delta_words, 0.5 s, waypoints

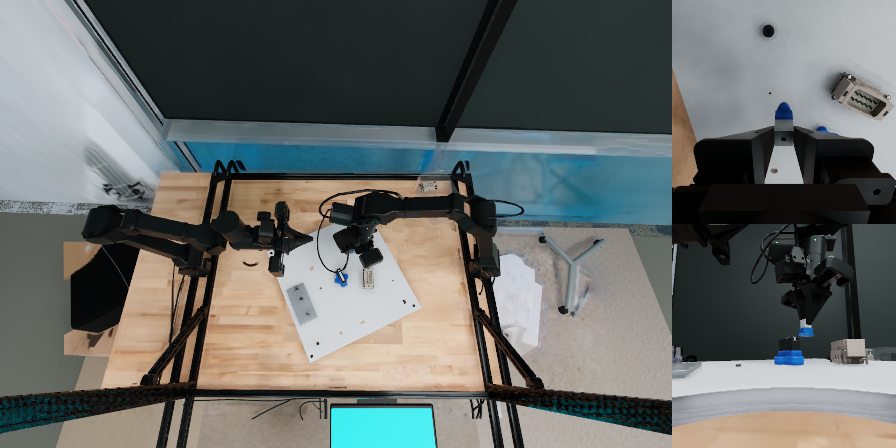R 58 924 350, -15 99 -7, 42 0 -91, 16. Camera 1040, 0 91 42, 100 0 0

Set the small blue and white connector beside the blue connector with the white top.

R left 37 down 5 near 140 tipnear 1 close 16
